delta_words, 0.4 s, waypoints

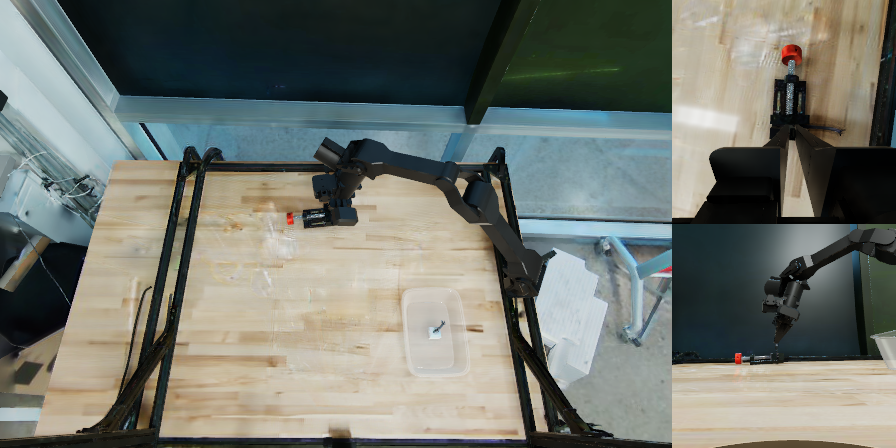R -8 958 511, -34 94 -5, -15 0 99, 5. Camera 1034, 0 90 43, 100 0 0

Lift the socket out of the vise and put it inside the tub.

R left 1 up 42 near 1 close 5
